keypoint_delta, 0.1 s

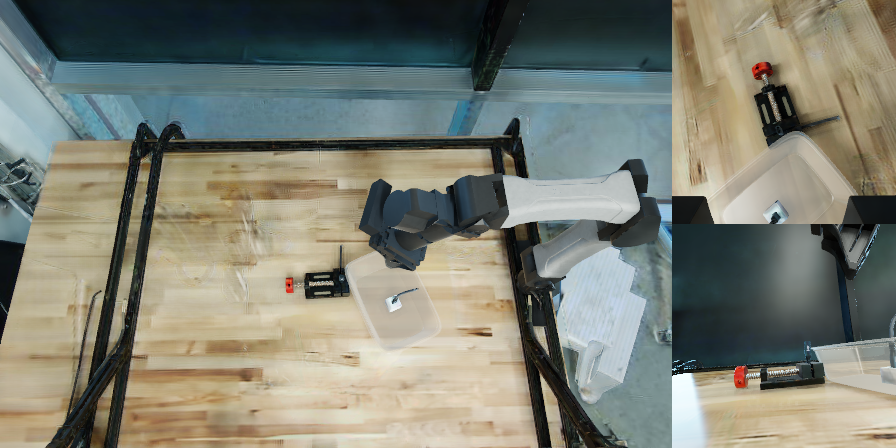R 109 864 307, -54 84 5, 27 11 96, 27. Camera 1065, 0 92 40, 100 0 0

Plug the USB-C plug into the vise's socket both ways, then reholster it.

R483522495527517509541518494
